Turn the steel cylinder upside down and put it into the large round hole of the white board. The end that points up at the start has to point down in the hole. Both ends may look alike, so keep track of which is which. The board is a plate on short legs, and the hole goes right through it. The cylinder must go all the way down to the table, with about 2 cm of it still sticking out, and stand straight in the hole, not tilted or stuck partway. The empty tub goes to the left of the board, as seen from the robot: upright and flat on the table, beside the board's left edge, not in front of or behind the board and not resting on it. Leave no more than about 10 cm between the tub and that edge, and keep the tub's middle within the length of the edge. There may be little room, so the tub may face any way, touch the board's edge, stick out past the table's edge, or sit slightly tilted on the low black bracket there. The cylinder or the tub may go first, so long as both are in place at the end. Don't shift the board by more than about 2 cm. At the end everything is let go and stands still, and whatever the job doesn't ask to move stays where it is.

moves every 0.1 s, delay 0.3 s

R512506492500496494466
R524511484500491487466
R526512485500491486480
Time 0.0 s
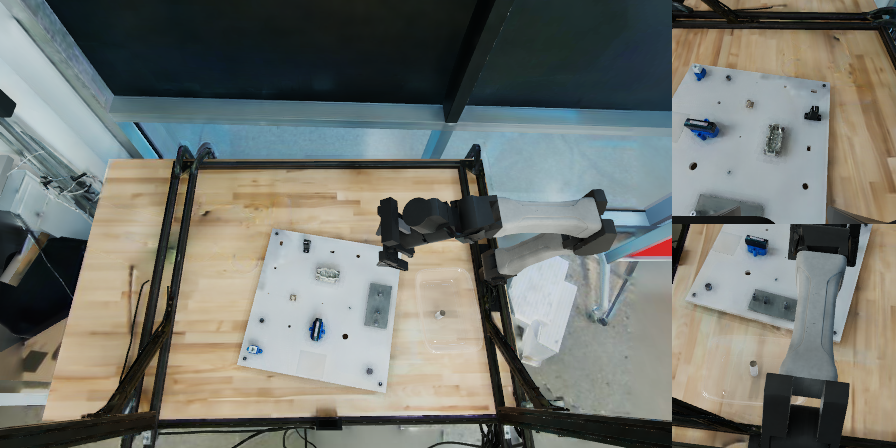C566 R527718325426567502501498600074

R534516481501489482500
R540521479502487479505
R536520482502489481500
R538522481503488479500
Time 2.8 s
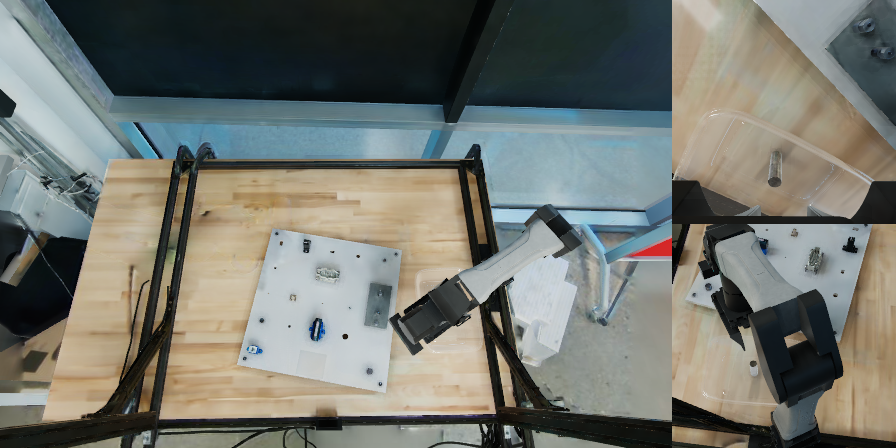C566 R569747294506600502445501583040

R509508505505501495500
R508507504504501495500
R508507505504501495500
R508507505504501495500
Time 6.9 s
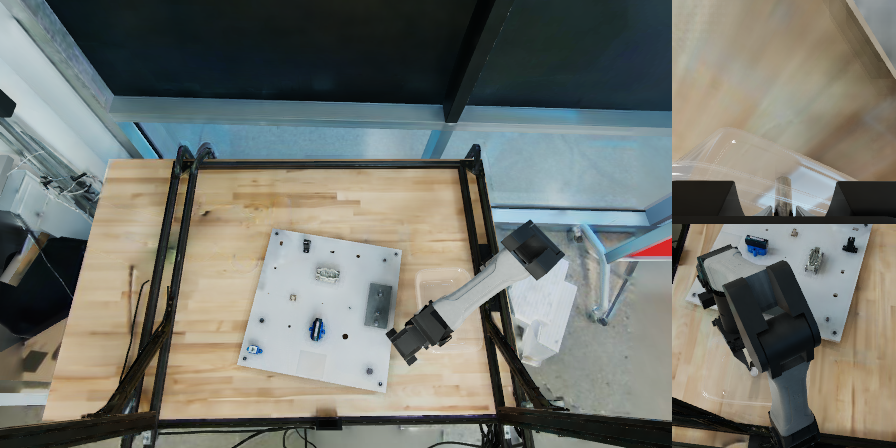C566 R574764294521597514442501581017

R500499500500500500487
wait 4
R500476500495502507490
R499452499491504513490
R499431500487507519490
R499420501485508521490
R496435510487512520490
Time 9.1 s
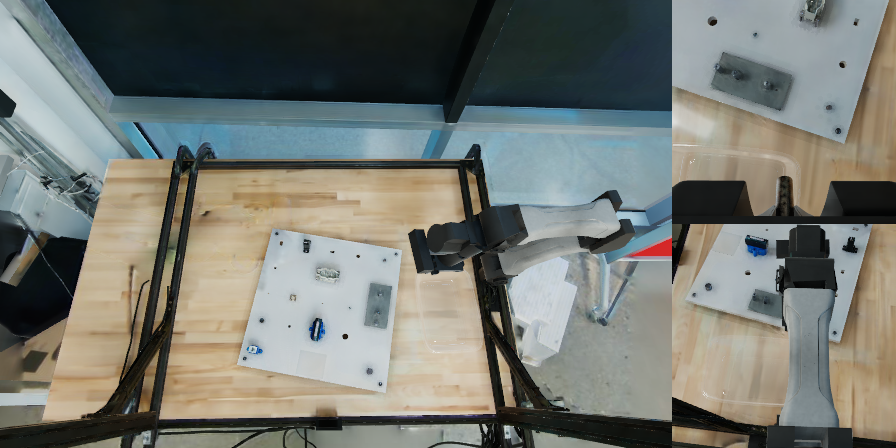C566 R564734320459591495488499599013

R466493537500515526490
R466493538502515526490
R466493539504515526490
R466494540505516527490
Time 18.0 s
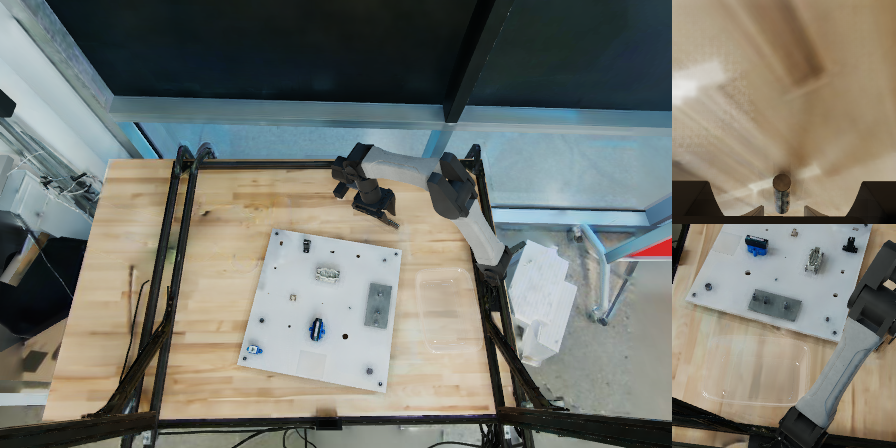C566 R545767366529594482552500585034

R501500498
R501500498
R501500498
R502500499
hold
R500504499
R498507500
R497510500
R496510501
R495508502
R494508503502500503500
R493509504502500503500
R493509504502500503500
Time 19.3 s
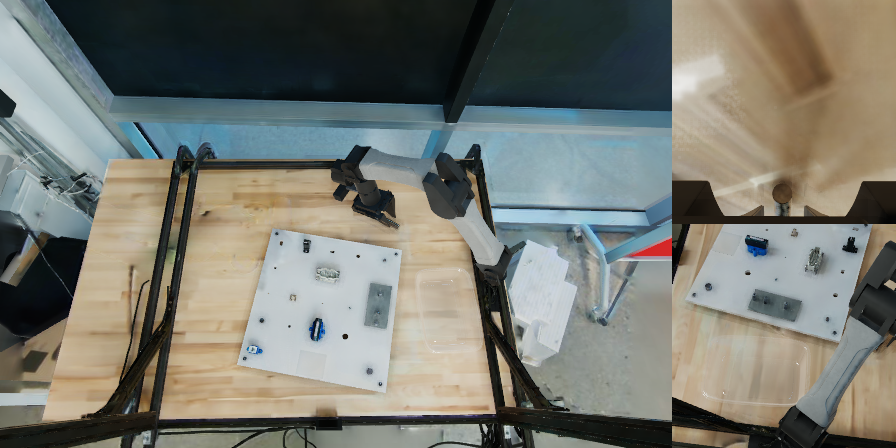C566 R546770366532593480552500585034

R495508503
R495506502
R496504502
R496503502
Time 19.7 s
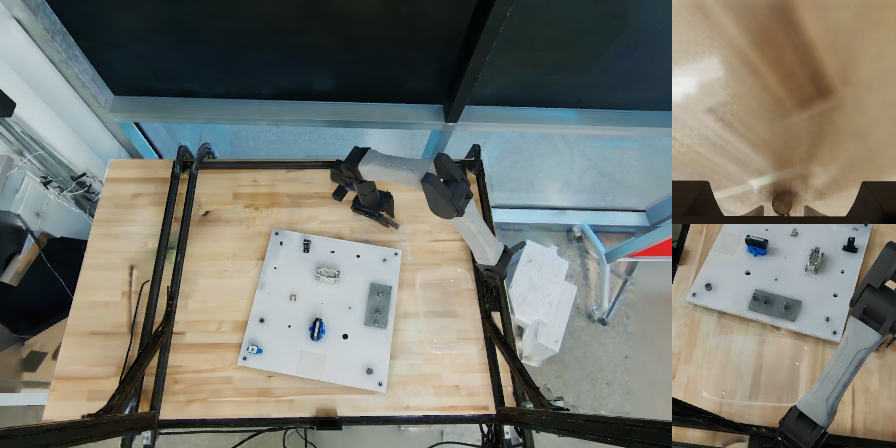C566 R545771366531593480552501585034

R496503502
R497503502
R497502501
R498502501
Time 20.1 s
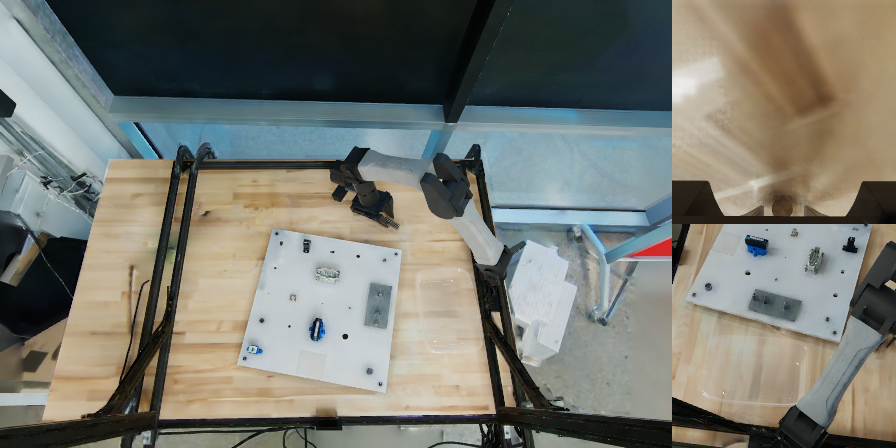C566 R545772366531593481552501585034

hold
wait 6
R499501500500501500466
R500500500500501500466
R500500500500500500480
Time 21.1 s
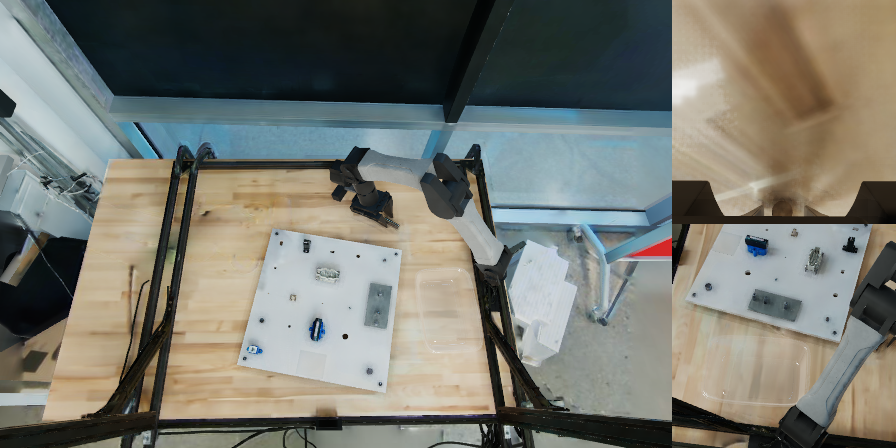C566 R545772366530593481552500585034

R500501501500500500487
R501500501500500500487
R501500501500500500487
hold
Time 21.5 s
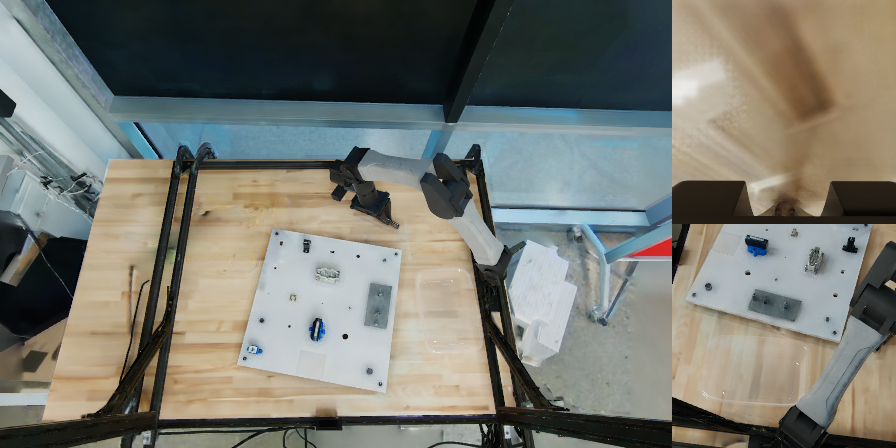C566 R544772366530594481552501585014

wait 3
R499488499502499503490
R499476497504499507490
R495460489507497511490
R491445482509495516490
R487431471510493519490
R487426464510492520490
R487434455509491519490
R487446448508490518490
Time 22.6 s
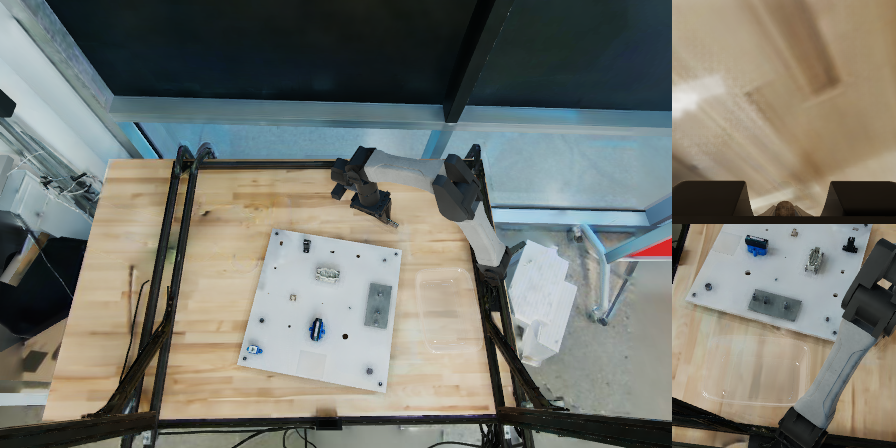C566 R541765364520597488549501587013

R490463447506490514490
R491474452504492512490
R492480459504494512490
R497484474503497509490
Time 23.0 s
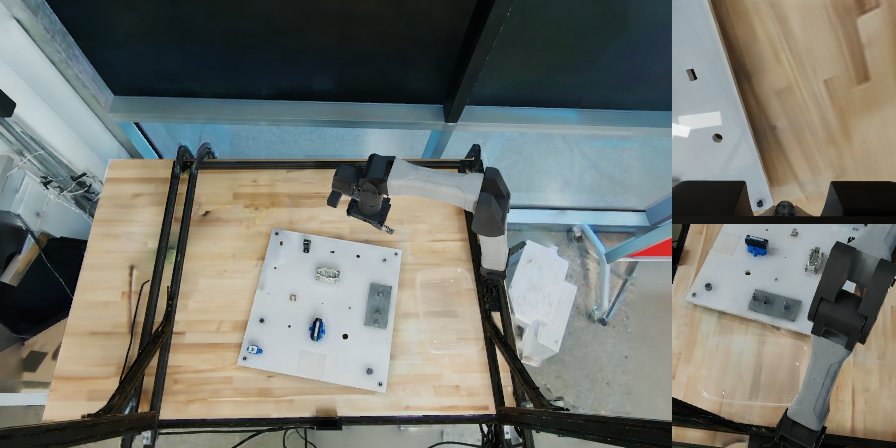C566 R533746349498600500537501593013

R496484475503497509490
R493484471503496510490
R491485464503494511490
R495485469502495509490
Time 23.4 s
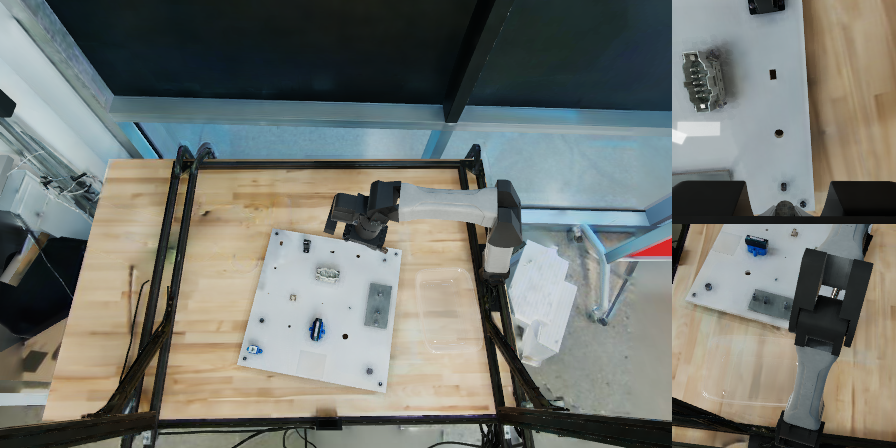C566 R528743335487599502527501596013

R495486469502495510490
R493487470502496511490
R491488466502495512490
R494487473501496510490
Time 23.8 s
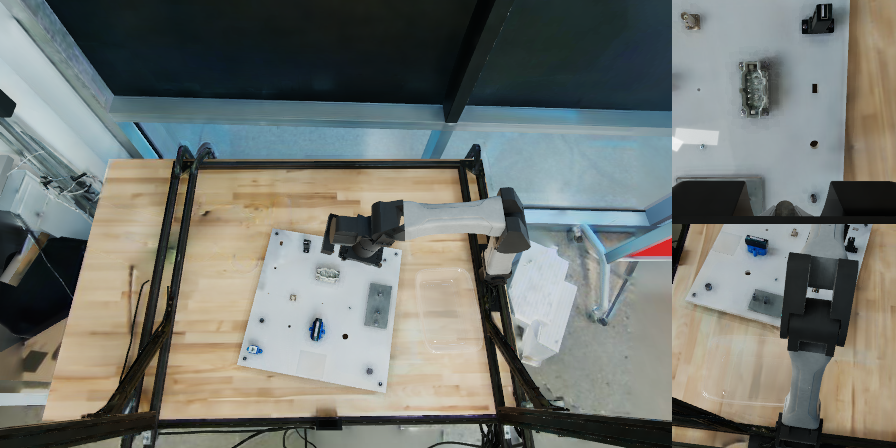C566 R524742324479598503518501598013

R492488471501495510490
R492488471501495511490
R489489466501494512490
R493489473501496510490
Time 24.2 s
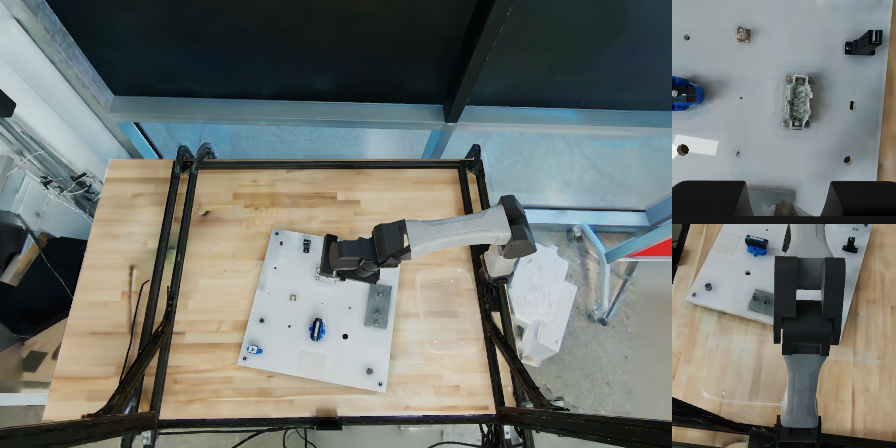C566 R519743313470595503510500599013

R492489471500495510490
R490492471500495511490
R488494467500494512490
R491495475500495509490
